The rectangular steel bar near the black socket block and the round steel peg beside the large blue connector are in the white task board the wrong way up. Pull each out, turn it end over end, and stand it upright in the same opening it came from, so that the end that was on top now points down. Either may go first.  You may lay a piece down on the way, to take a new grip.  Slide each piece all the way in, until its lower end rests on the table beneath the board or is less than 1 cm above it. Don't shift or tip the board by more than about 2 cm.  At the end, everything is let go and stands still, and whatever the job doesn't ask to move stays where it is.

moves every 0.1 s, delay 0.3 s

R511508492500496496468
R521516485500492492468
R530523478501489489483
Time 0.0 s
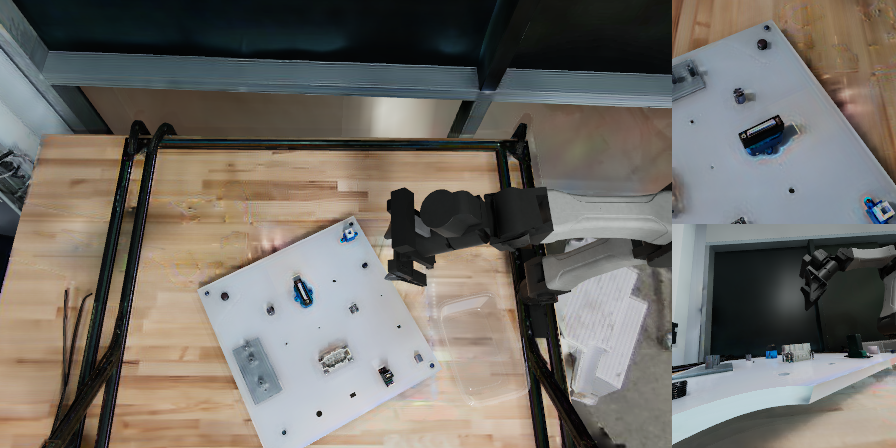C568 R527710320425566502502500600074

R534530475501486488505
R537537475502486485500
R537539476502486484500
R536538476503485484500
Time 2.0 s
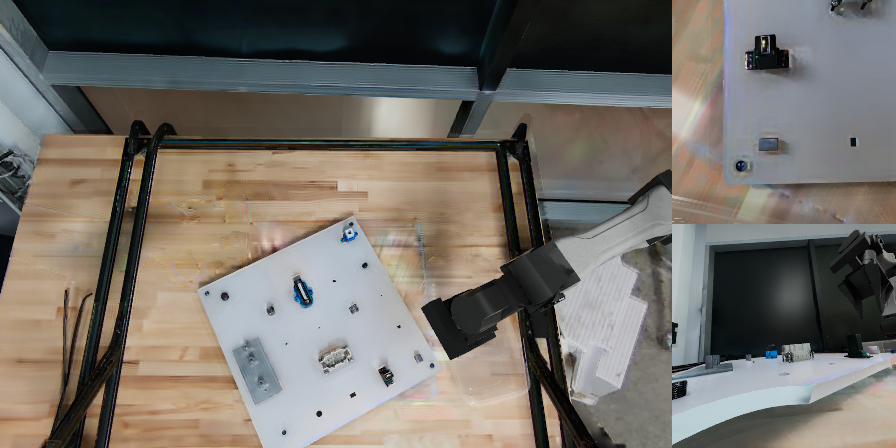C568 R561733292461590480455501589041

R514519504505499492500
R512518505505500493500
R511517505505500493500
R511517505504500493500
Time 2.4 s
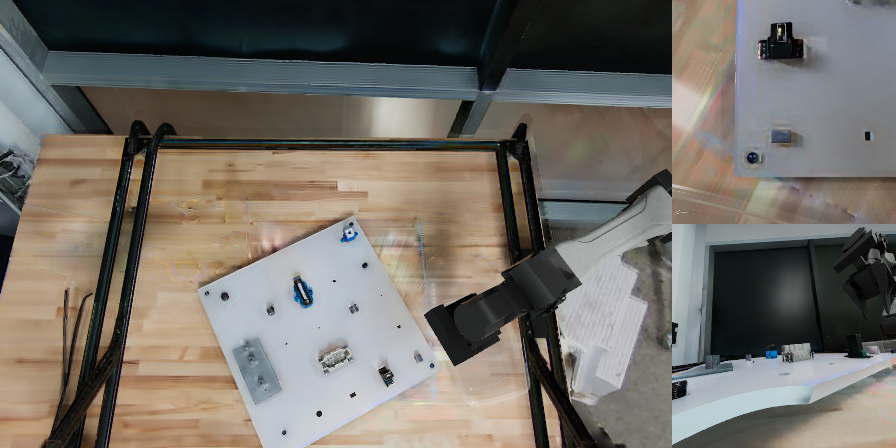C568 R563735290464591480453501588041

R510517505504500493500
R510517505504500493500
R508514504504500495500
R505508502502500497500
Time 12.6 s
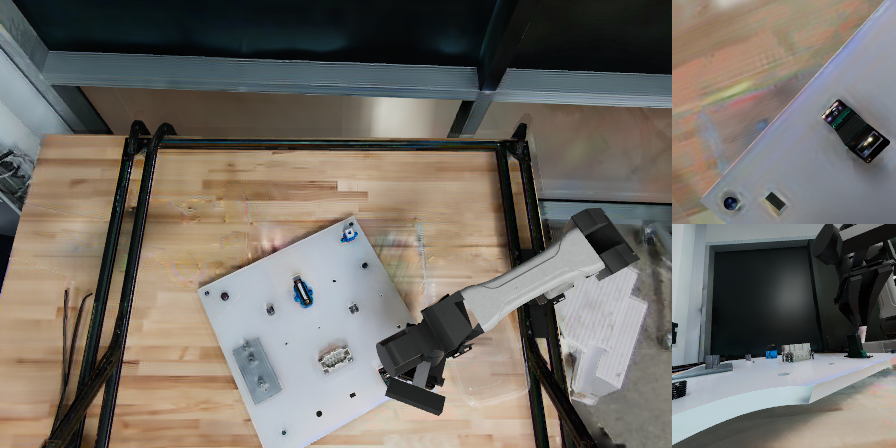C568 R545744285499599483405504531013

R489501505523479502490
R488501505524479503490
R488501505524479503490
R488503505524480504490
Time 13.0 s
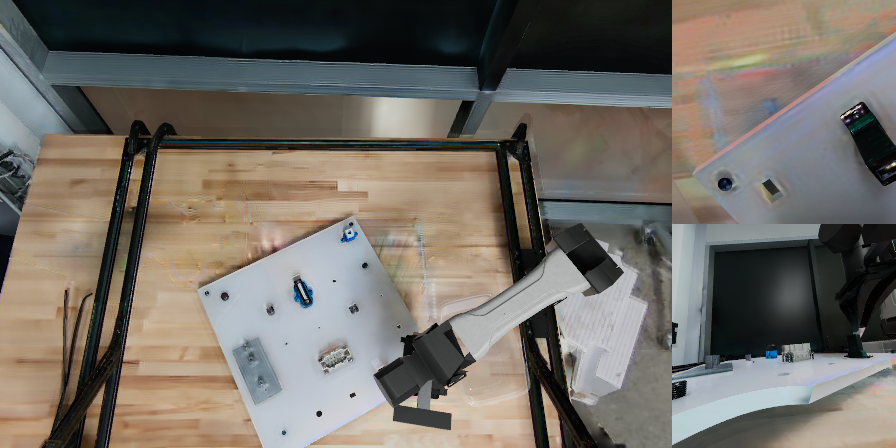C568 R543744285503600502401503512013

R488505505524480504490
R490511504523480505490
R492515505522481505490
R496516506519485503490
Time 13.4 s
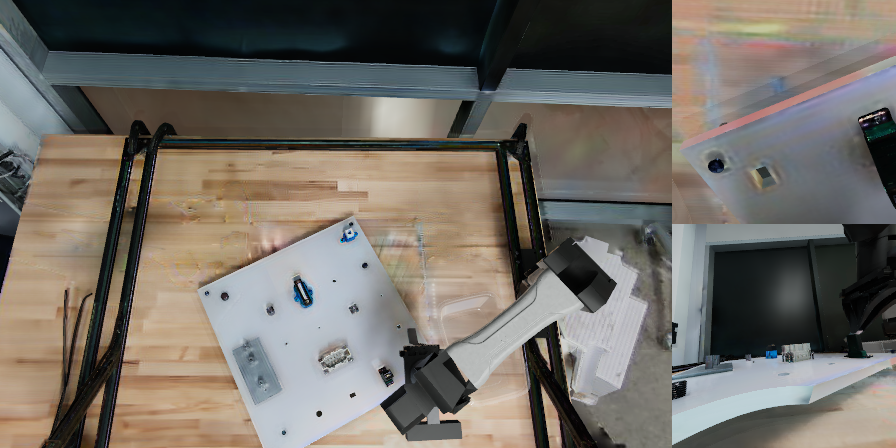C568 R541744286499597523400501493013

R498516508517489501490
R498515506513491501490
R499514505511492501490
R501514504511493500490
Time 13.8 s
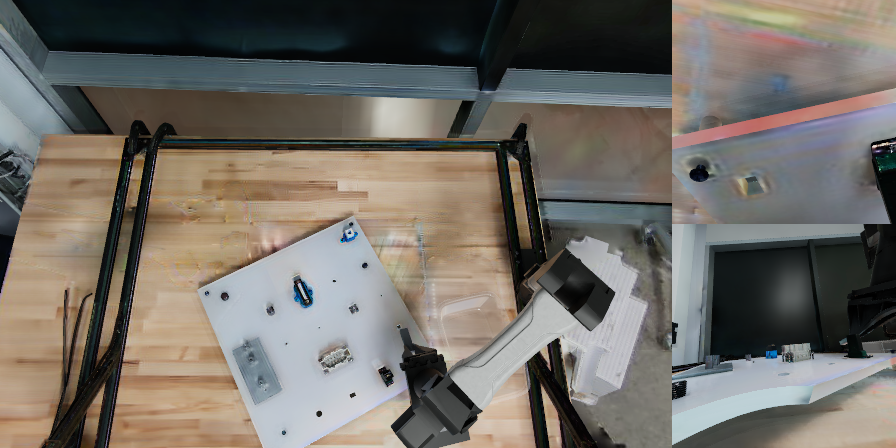C568 R539747286490592537403499477013

R501512504510494499490
R501513503509495499490
R502514503507496499490
R502514502507496498490
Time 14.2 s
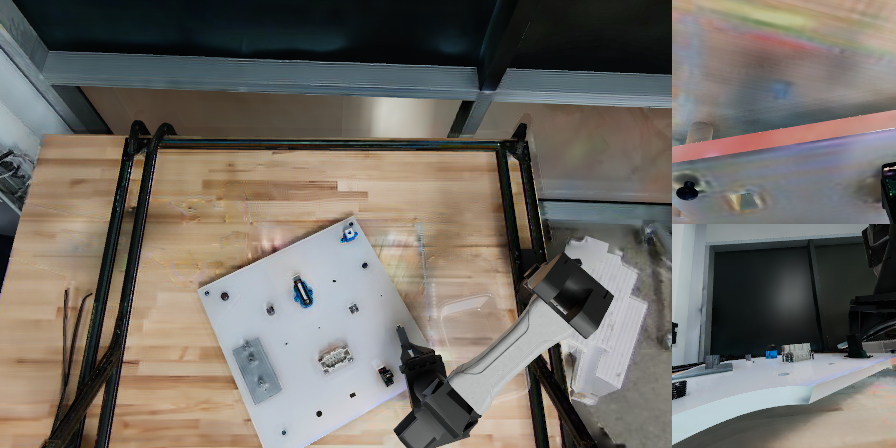C568 R538750287486590541404498473013

R503511503507496498490
R503509503507497498490
R503507502506497498490
R503507502506497498490
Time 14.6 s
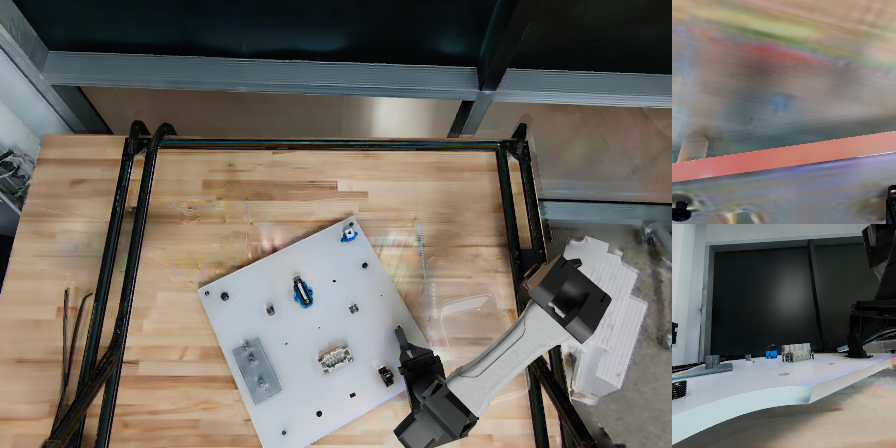C568 R538752287485589543404498471013

R503507502506497498490
R503507502506497498490
R502505502505497498490
R501502502503498499490
hold
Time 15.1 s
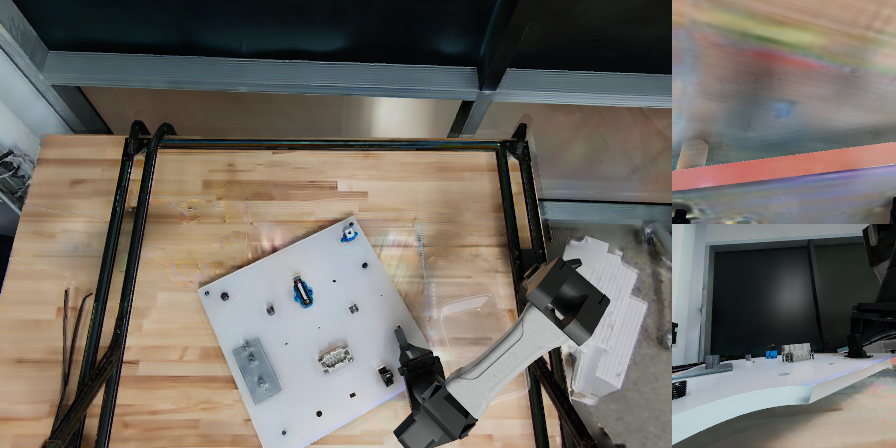C568 R538753287486589544404499471013

R501500501501500500529
R501500500501500500529
R501501500500500500526
hold
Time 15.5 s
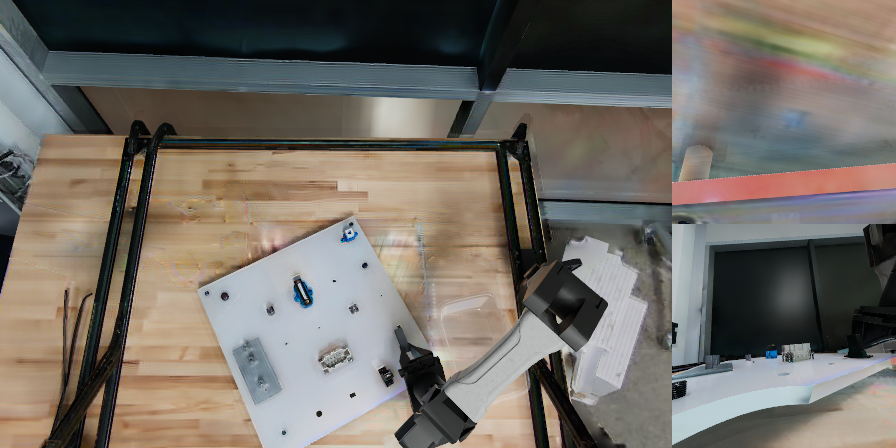C568 R538754287485587546405501469015

hold
hold
hold
hold
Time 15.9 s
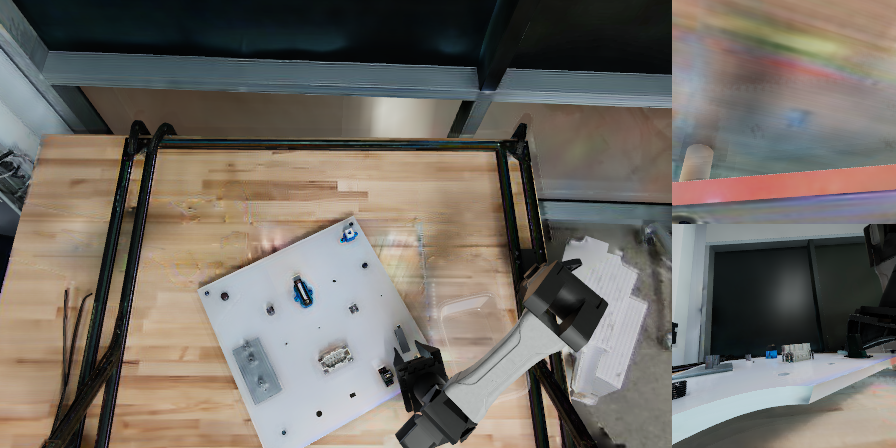C568 R538754288485587547405501468043

hold
R500498499
R500495499
R499490499
R498486498
R496484498491501499500
R493483496484501498500
R492481496477500496500
R491480499474500495500
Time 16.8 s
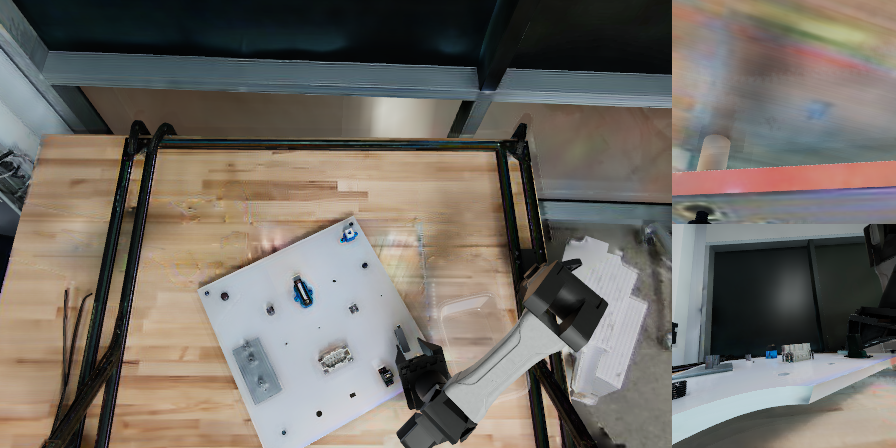C568 R540753289488586549405504468043

R493482499473499494500
R497487499474498493500
R499489499474497492500
R500489499474497492500
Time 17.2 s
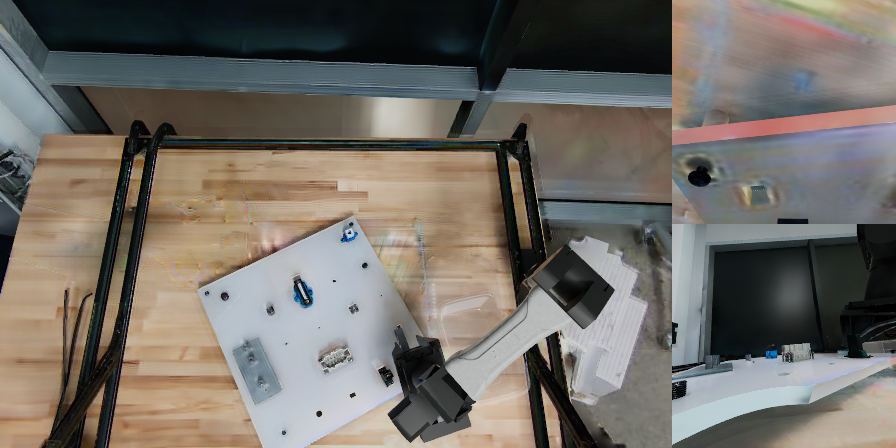C568 R538751290493594533405504470043

R500489497480520497500
R500490494487542501500
R500490492492561503500
R497491492495571504500
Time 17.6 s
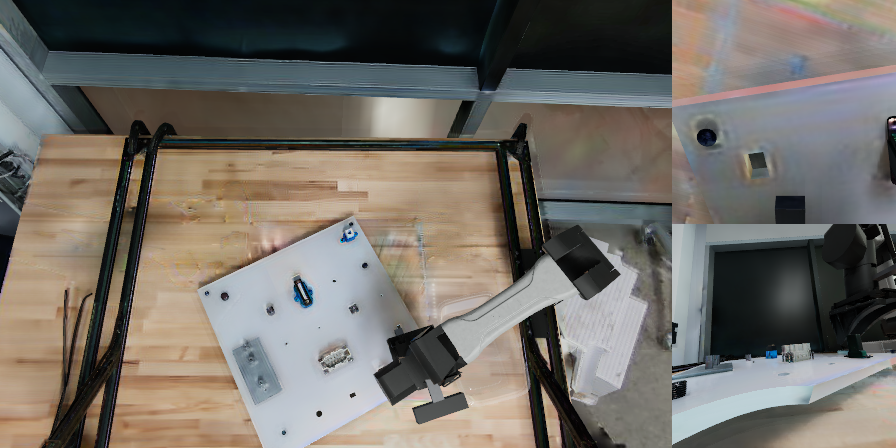C568 R538750291502599511404505472043

R498493496497577503500
R498494497498580502500
R498493496498581503500
R497493495498581503500
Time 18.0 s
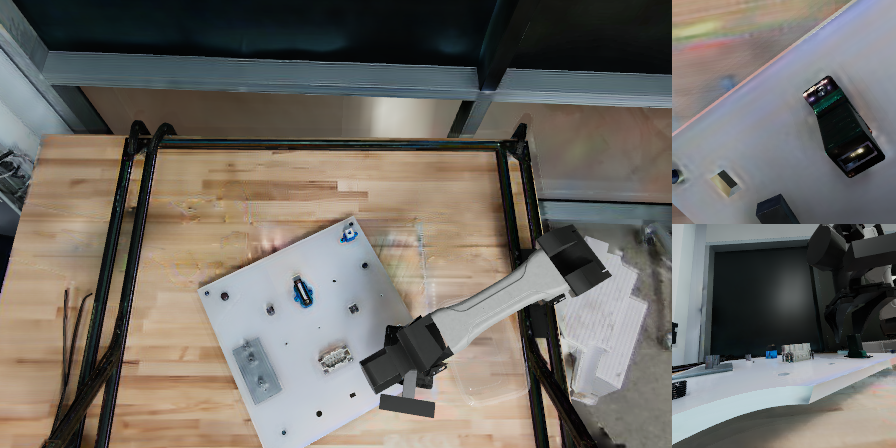C568 R539749291503600504403502524043

R496493494499581503500
R494493493499581503500
R494494493499581502500
R493494493499581502500
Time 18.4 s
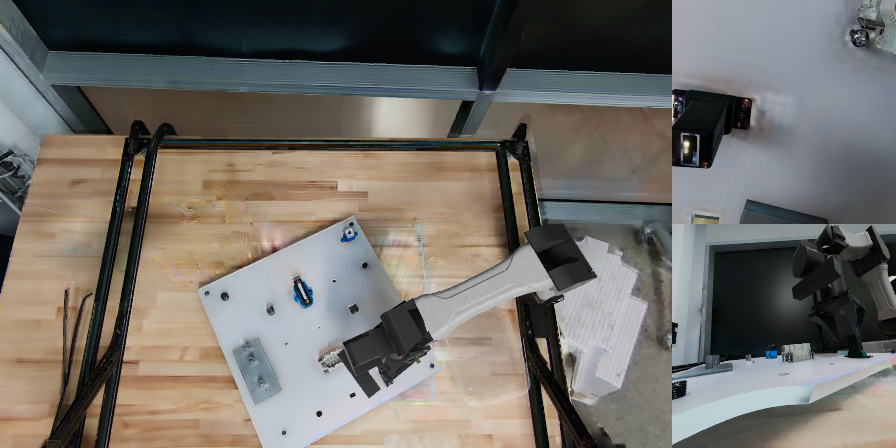C568 R542749293504600503440500580043

R495493494499581502500
R498493495499581502500
R496489495499581504500
R492485496499582506500
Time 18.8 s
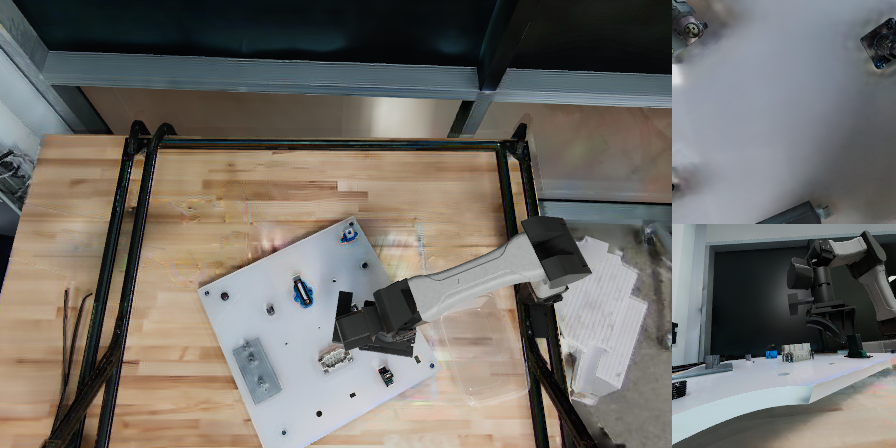C568 R544750290505600502523497597043

R490482497493559503500
R489479499487537499500
R490478500481519497500
R493477498479510497500
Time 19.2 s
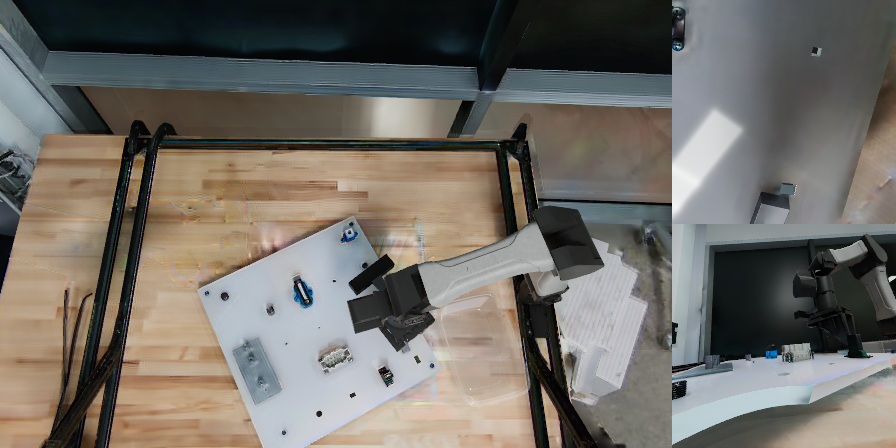C568 R546751287506600501584494554043

R493475496477505497500
R492475495476501498500
R490480495482500501500
R491485495489499502500
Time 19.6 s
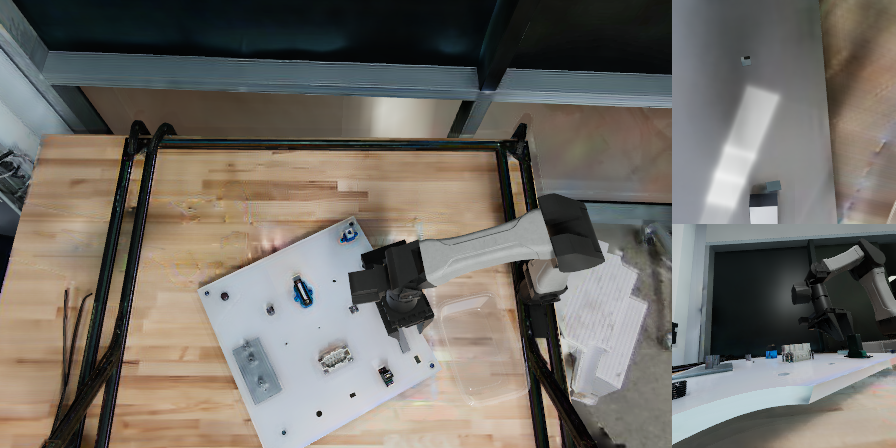C568 R545748288510599487594495533043

R492488495494498503500
R492490498496499503500
R492491499497500504500
R492491500498500504500
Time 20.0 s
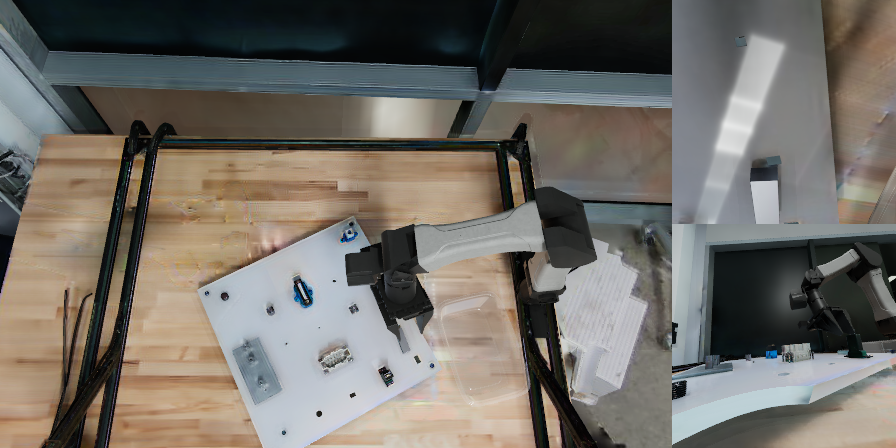C568 R545744286513594470595497531043

R493493501499500503500
R494495501
R498497501
hold
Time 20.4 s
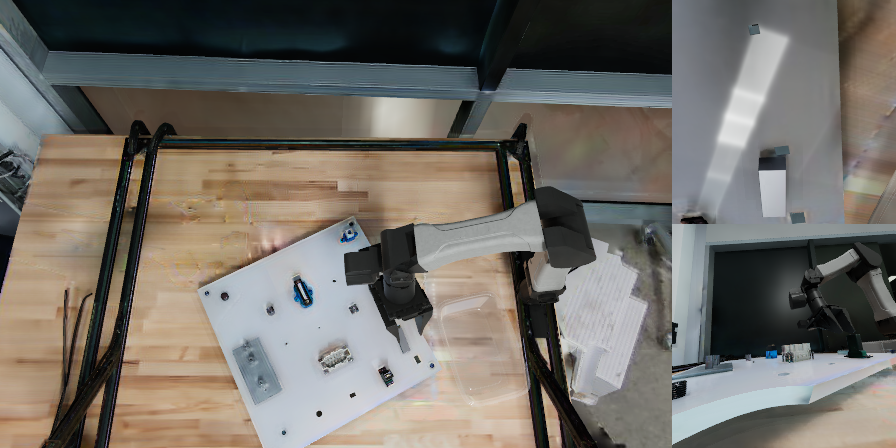C568 R544742286512594468595499532043

hold
hold
hold
R499508502496500498500
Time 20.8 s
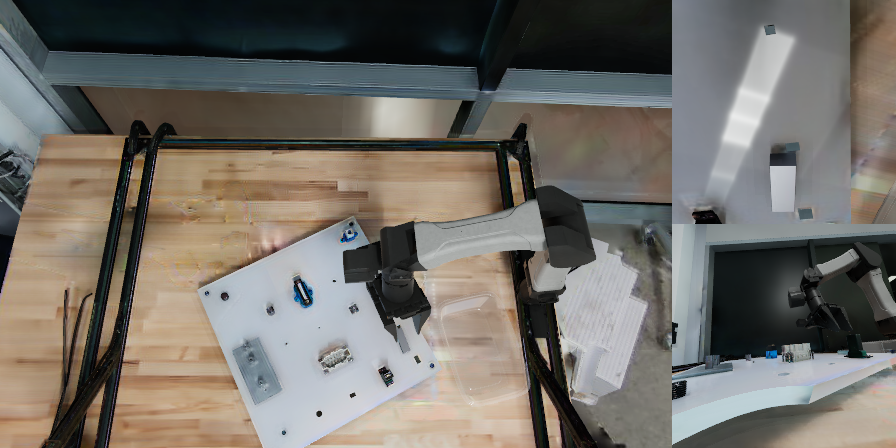C568 R543741286511594467595500532043

R499517503491500497500
R500525504488499495500
R503528502488498494500
R509523499490497493500
R509519497492498495500
R508517497494498497500
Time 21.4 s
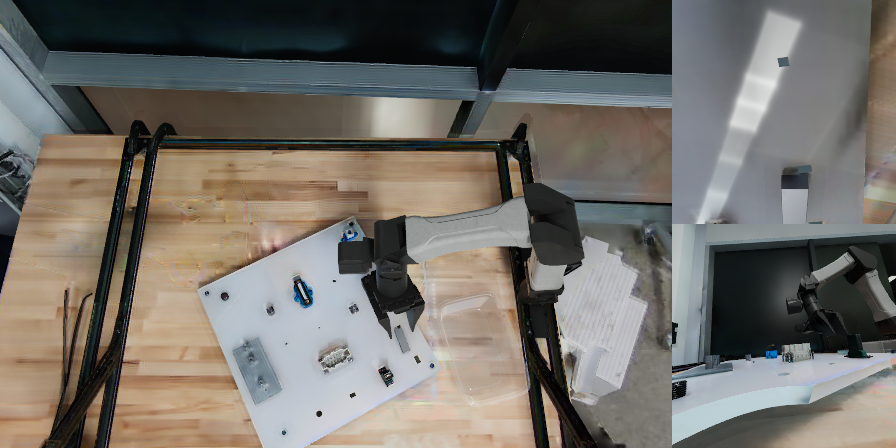C568 R541745288511591460595502531043

R508515498496499497500
R508516499498499496500
R508516499499500496500
R508515499499500497500
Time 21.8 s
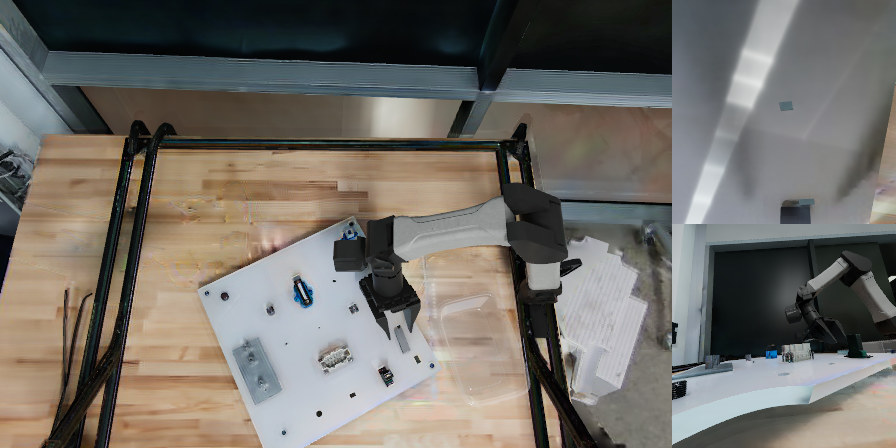C568 R541749288514587454595502533043

R509516499500500496500
R509516499500500496500
R509516499500500496500
R510514499500500496500
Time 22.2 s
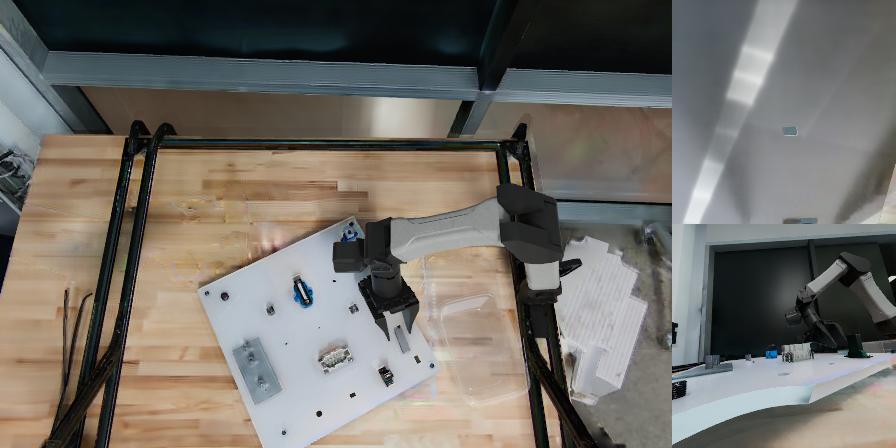C568 R541751288514587453594503533043

R509511499500500496500
R509510499500500496500
R508509499500500496500
R508509499500500496500
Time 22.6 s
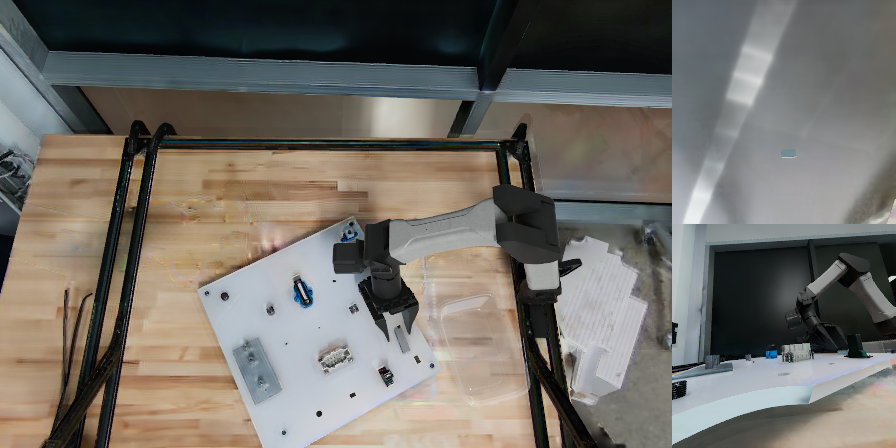C568 R541753288514587453594503533043

R507508499
R505505499
R502502499
hold
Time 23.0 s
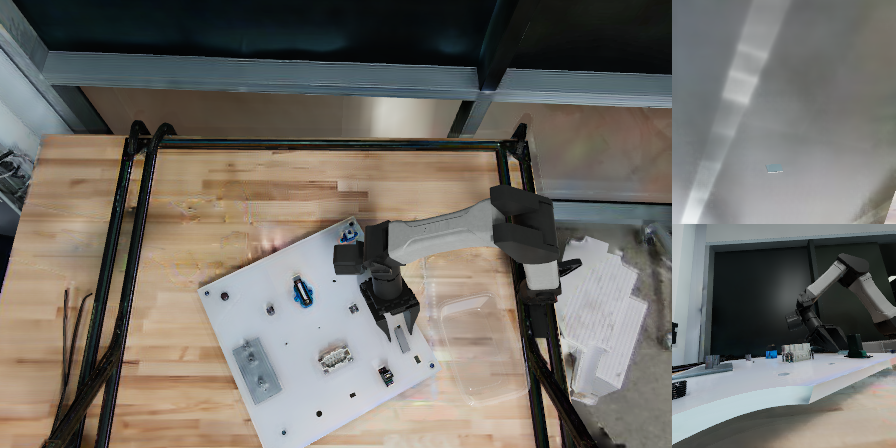C568 R542754287516587452594501533043

hold
hold
R500500500500500500460
R500500500500500500460
R500500500500500500474
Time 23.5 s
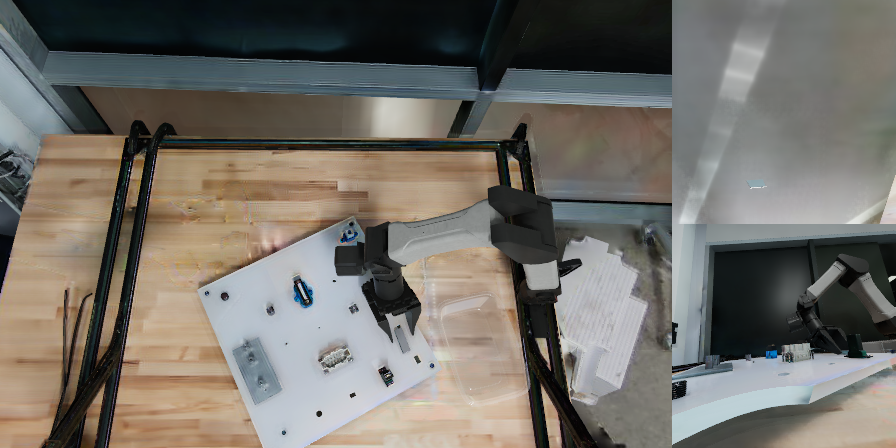C568 R543755287517586452594499533043

R500500501500500500487
R500500501500500500487
R500500500500500500487
hold
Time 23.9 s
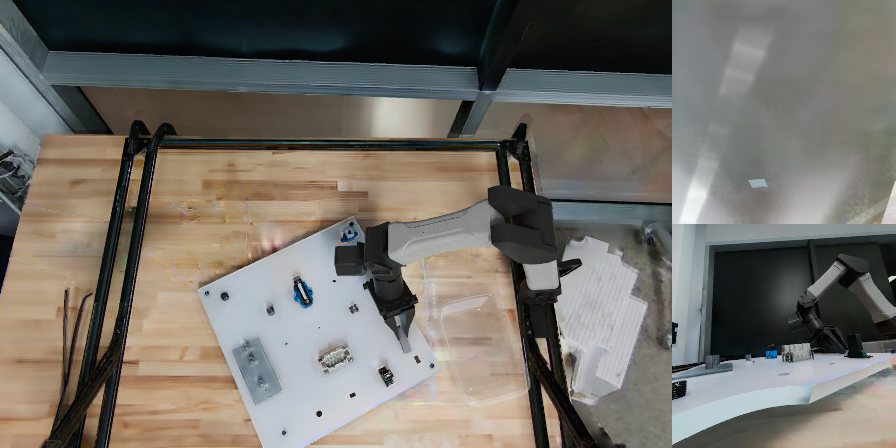C568 R543755287517586452594500533013

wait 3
R500494500502498501490
R499489500503497502490
R498480502509493505490
R496470502514487509490
R491467501517483513490
R489466502517480517490
R491472503517479517490
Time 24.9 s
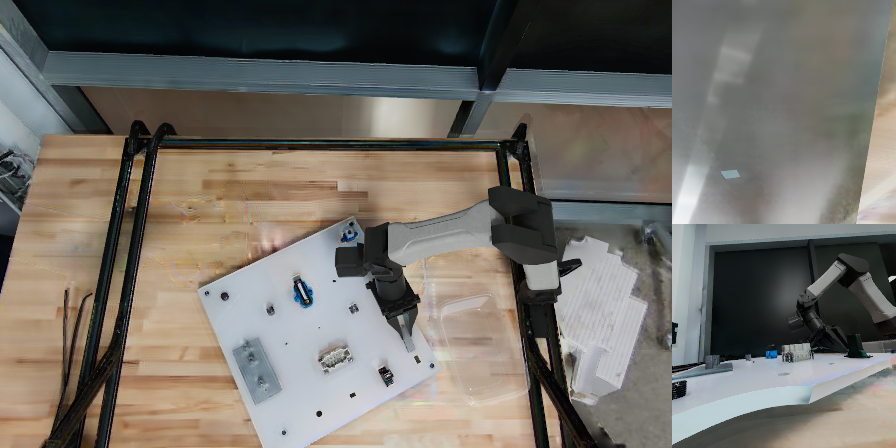C568 R545755288521587454594495534013

R494477503516479515490
R496481503516478514490
R496482503515478515490
R495482502515477516490
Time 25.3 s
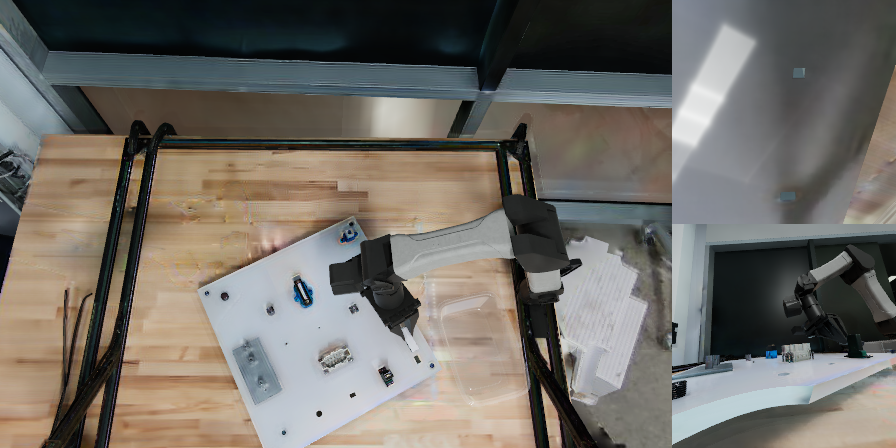C568 R545749288522594475585494552013

R494480502514477516490
R493480501513477517490
R492479501512477518490
R493479501511477518490
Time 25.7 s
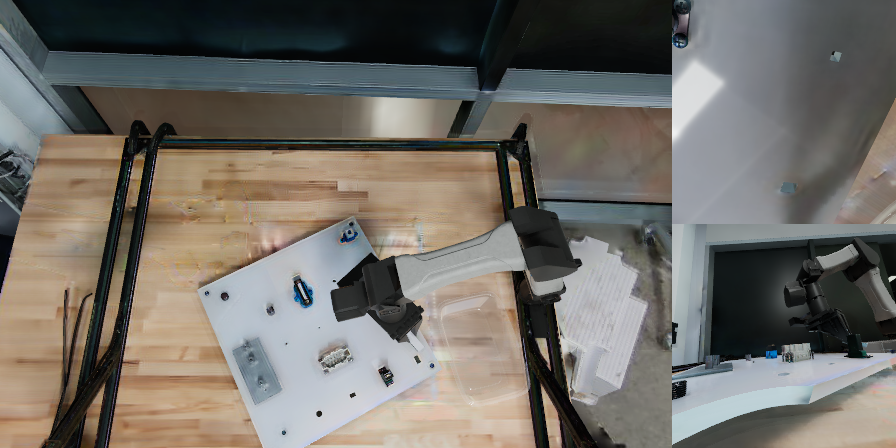C568 R547749288519598495572490569013

R494481502511477518490
R497483503511477517490
R501485504512477515490
R501486503511477515490
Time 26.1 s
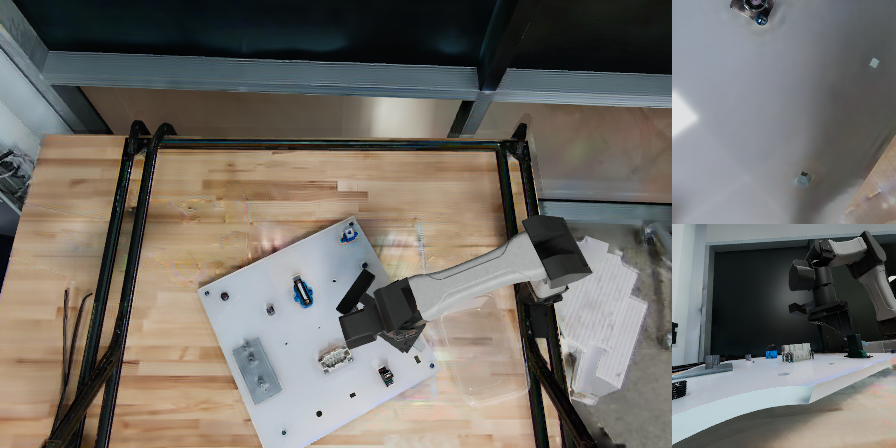C568 R546748288507599509555489582013

R501485503510476516490
R500485503509476516490
R501484503509477516490
R500484503508477516490
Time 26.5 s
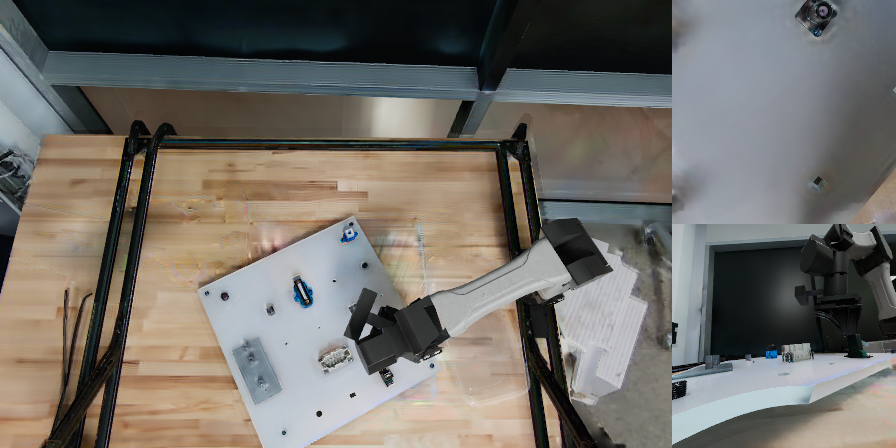C568 R546748288491598519537486592013

R501484503508477516490
R501484502507477517490
R501484502507477517490
R502484502506477516490
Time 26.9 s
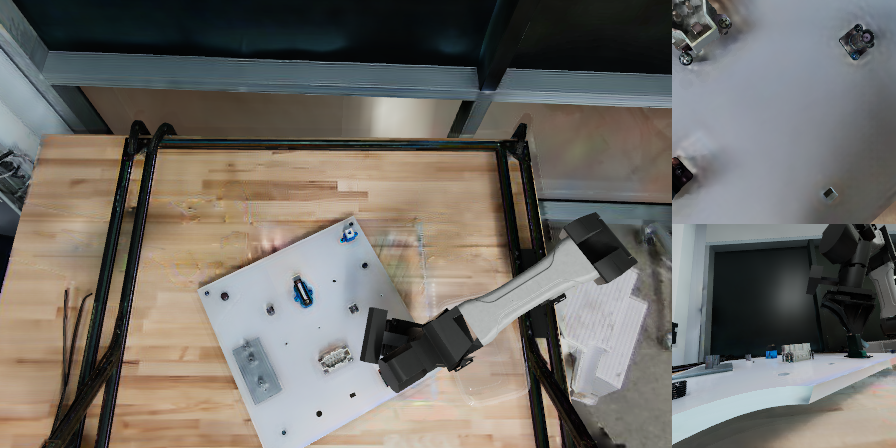C568 R545748287472594521516483597013

R502485502506477516490
R502485502506476516490
R503485501506476515490
R503486501505476515490
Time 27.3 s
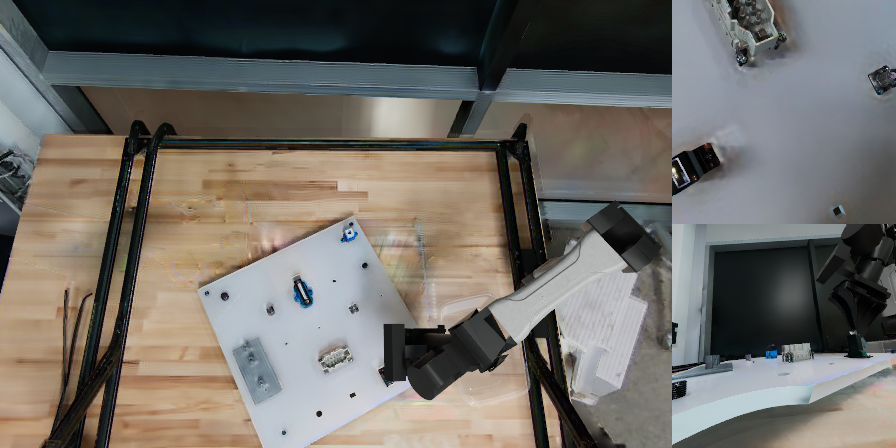C568 R545747287455588517499481598013

R502486500504476515490
R503488500503477515490
R505490497502476515490
R508495493502479514490
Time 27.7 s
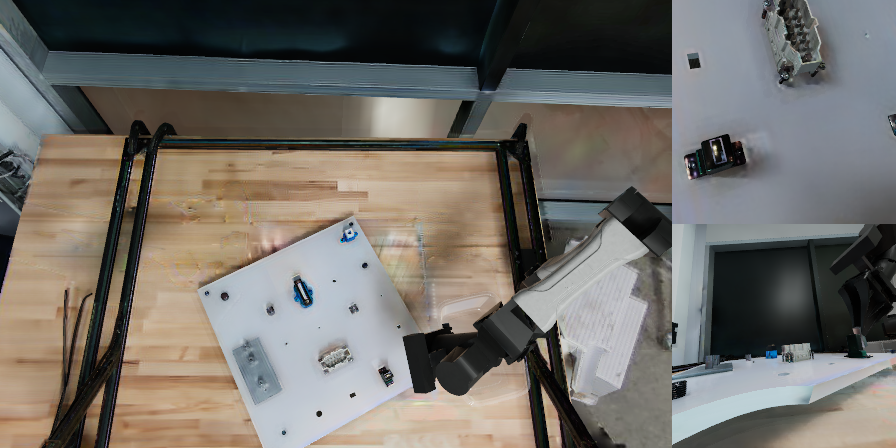C568 R544746286438578505477476595013

R509499491502482512490
R508500490502486510490
R506497495501491507490
R504495495500494506490
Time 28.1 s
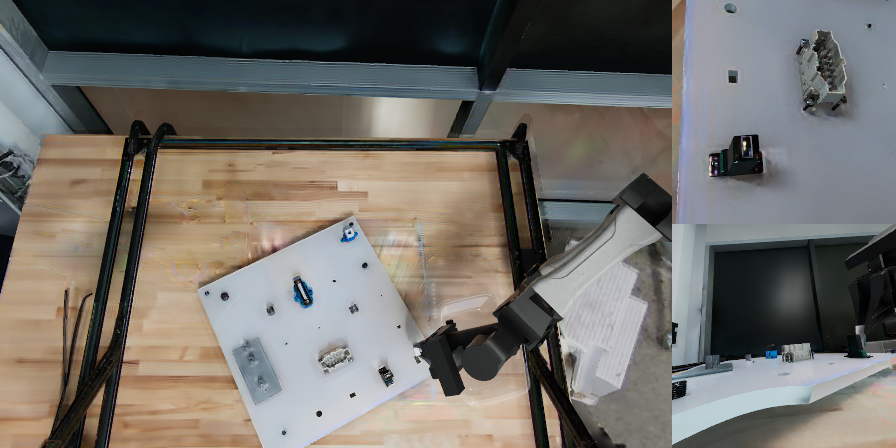C568 R544746284426567491463471588013

R502494494499496507490
R503495493499497507490
R504497496500498506490
R503497497499499507490
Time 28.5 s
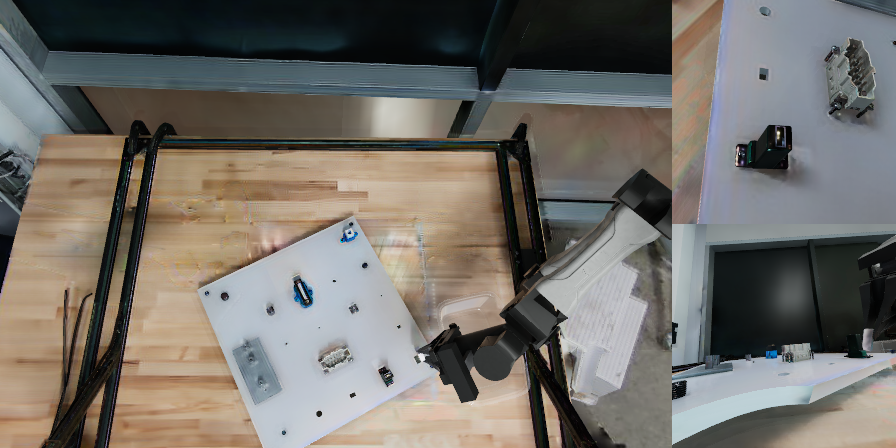C568 R545748282424564485457468584013

R501494498499500506490
R501494500500500504490
R500493501
R500494501
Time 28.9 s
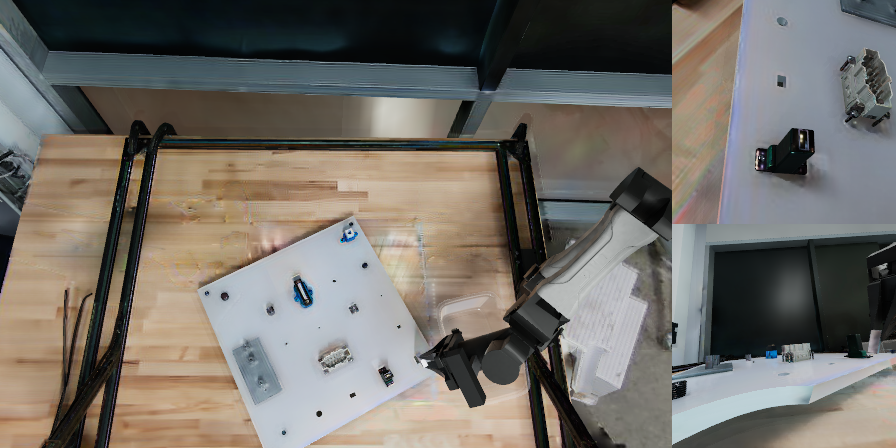C568 R546749279422560482455467583013

R500493501
R500493501
R500494501
R500495500
R500498500
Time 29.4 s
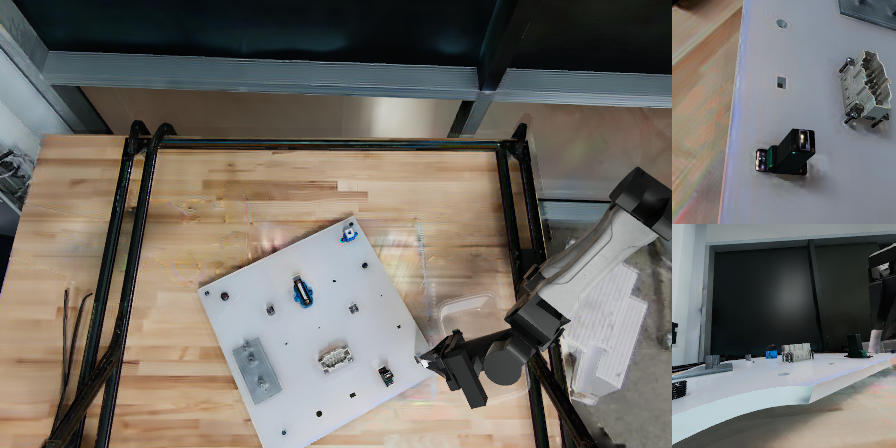C568 R546749279421559482456466583013

hold
hold
hold
R500502500
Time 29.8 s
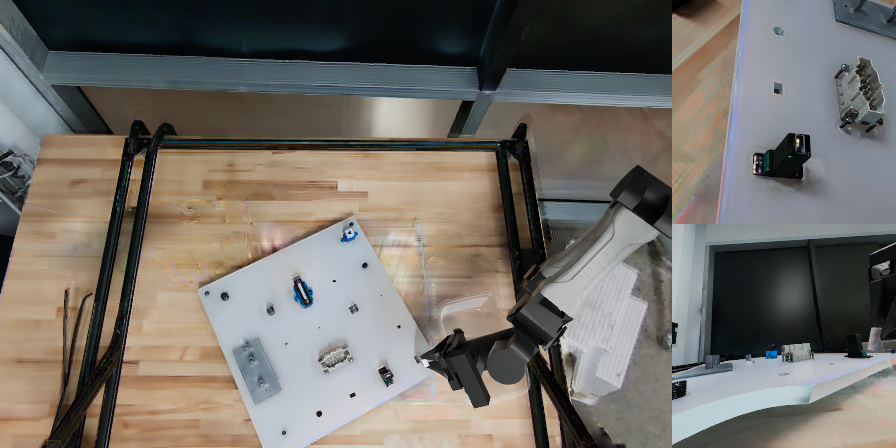C568 R546748279420557482456465583013

R499504500501500499490
R500507500502500498490
R500509500502500497490
R500510500503500497490
R500509500502500497490
R499507500
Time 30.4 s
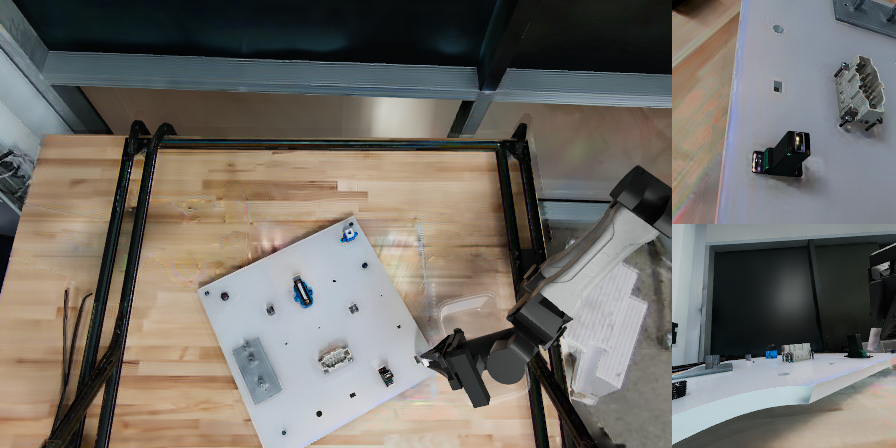C568 R546748280420558482456465583013

R499506500
R499506500
R499506500
R500506500
R500506499
R501505499
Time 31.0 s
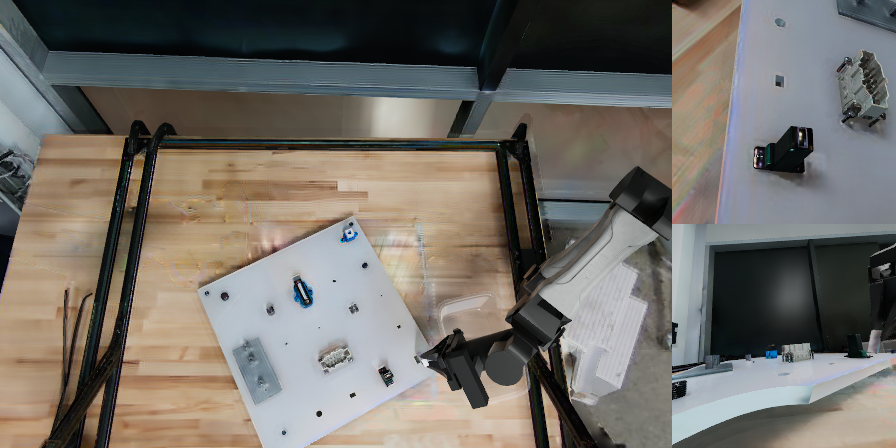C568 R546749280421558483456464582013

R502505499
R502505499
R502505499
R502505499
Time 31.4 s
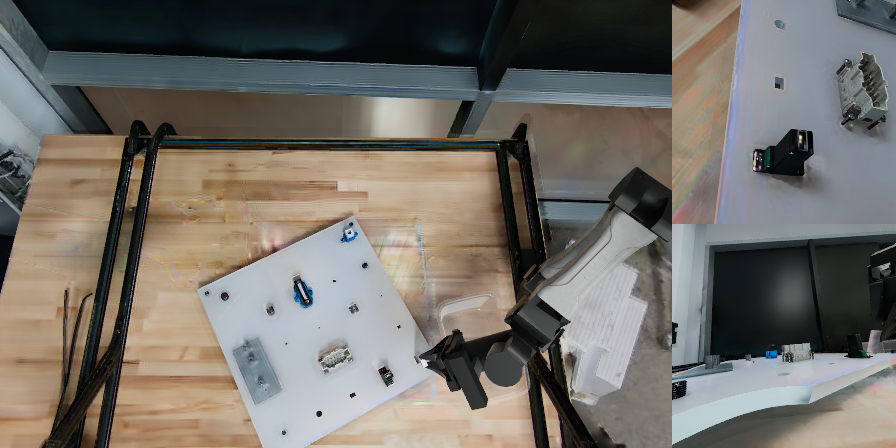C568 R546749280420558483456464582013

R502505500
R501506499
R499507498500500499490
R500507496
R502508496
R503505495500498499490
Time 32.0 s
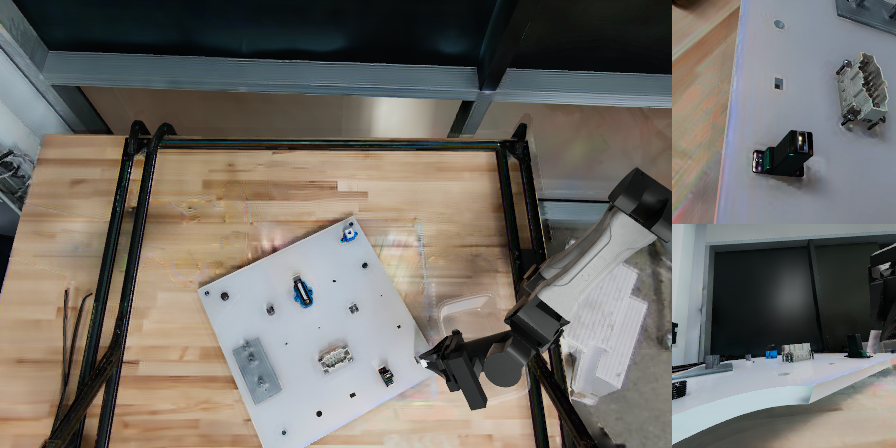C568 R545749279420558483456464582013

R504505494
R504505494
R503504495
R503504495498498498490
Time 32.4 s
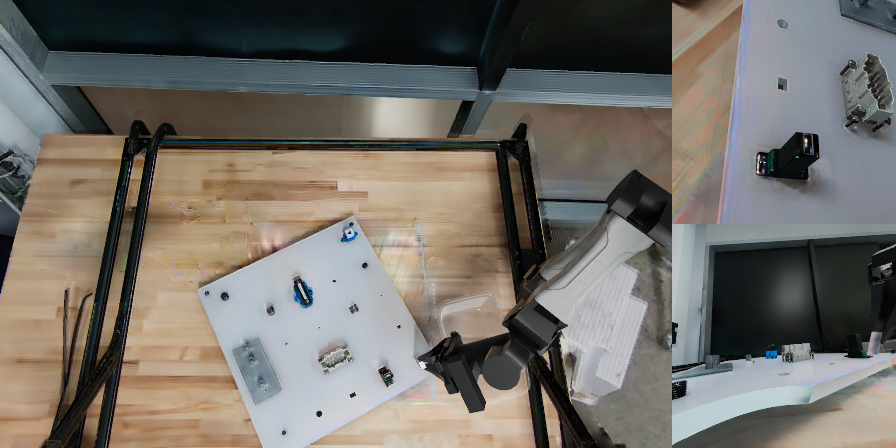C568 R545750279420558484456463582013

R503504495498498497490
R503504495498498497490
R503504495498498498490
R503504495498498498490
R503504495498498498490
R506503495495499498490
R508502494492500499490
R508503496489499498490
R508504497487499498490
R508504499486498496490
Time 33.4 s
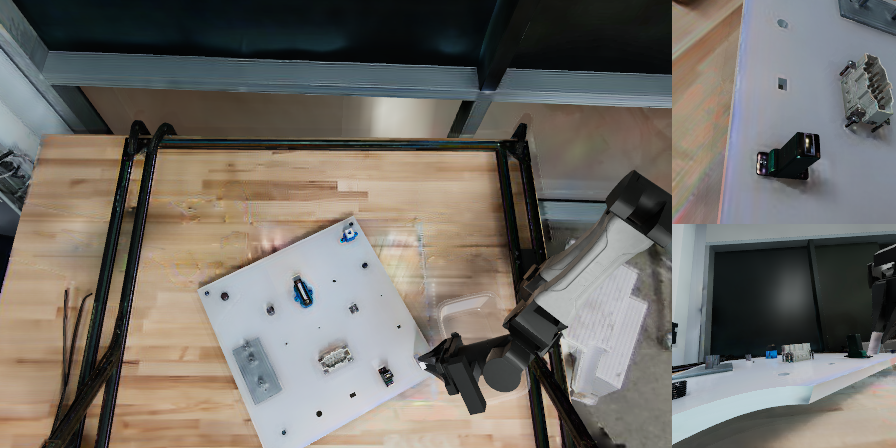C568 R545750279420558484457462582013

R509505498486497495490
R509506499486497495490
R509507499486496495490
R508508500486496495490
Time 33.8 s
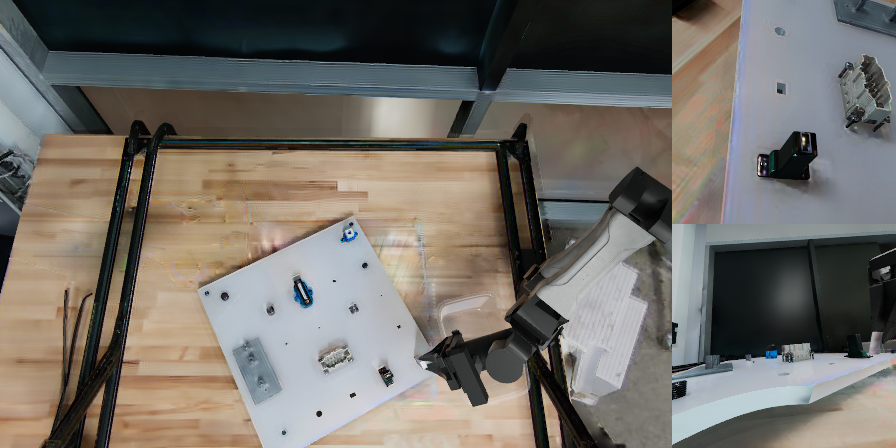C568 R546750279419555480457469585013

R508509500486496494490
R508510500487497494490
R508510500487497495490
R507511501487497495490
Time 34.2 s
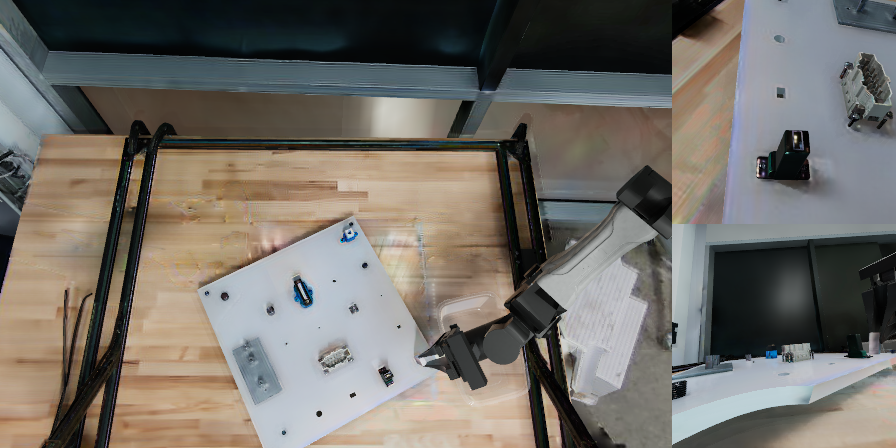C568 R546751279420553473456479588013

R507511502488497495490
R505507500492498496490
R503504499495499497490
R503503499497499497490
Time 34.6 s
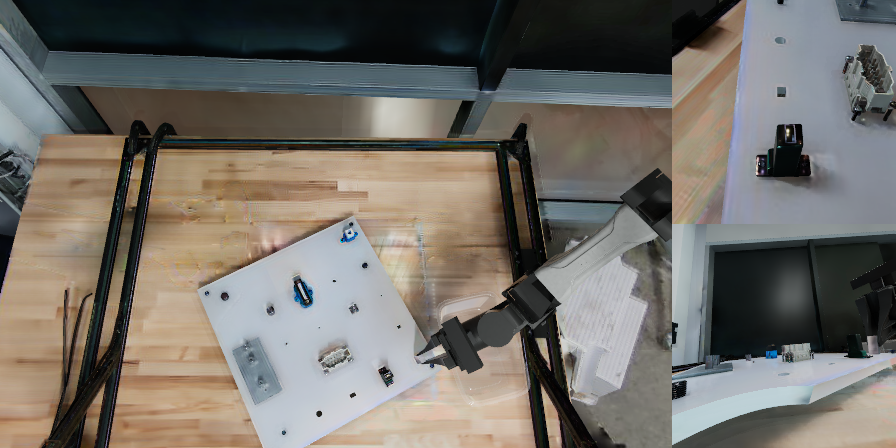C568 R545753280421551465455493589013

R503503499497499498490
R503502499497499498490
R503502499
R503501498
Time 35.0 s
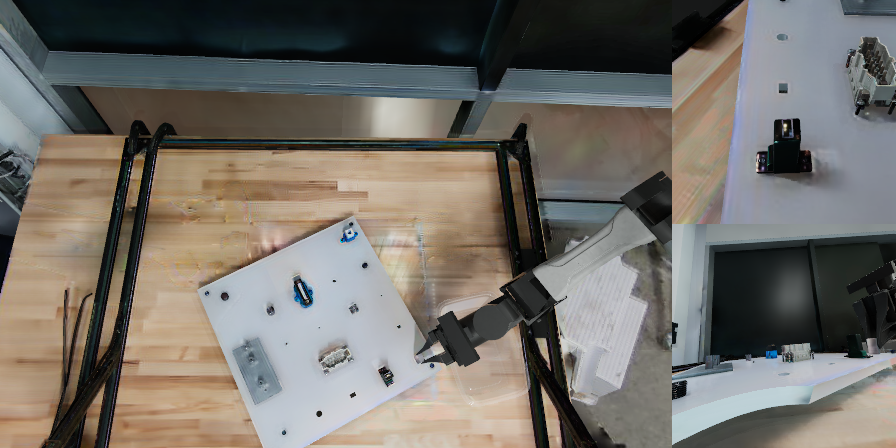C568 R545754280423551462454497589013

R503501498
R503501499
R503501499
R503501499
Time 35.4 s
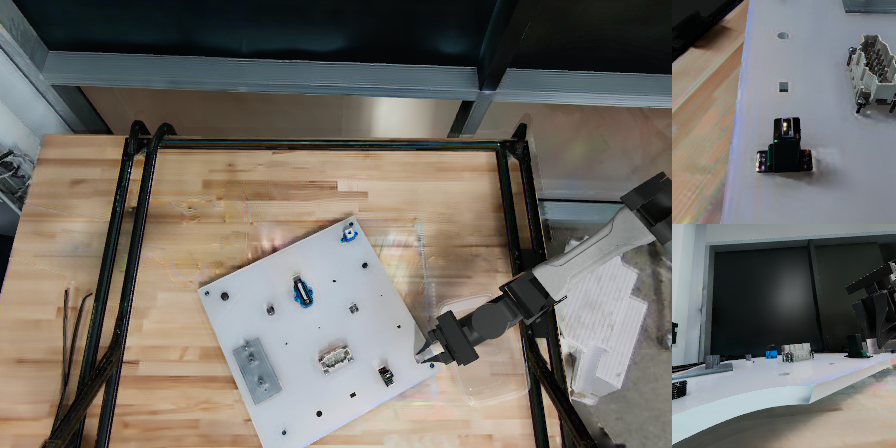C568 R545754280423551461454498589013

R503501499
R502501500
R502501500
R501500499500500501529
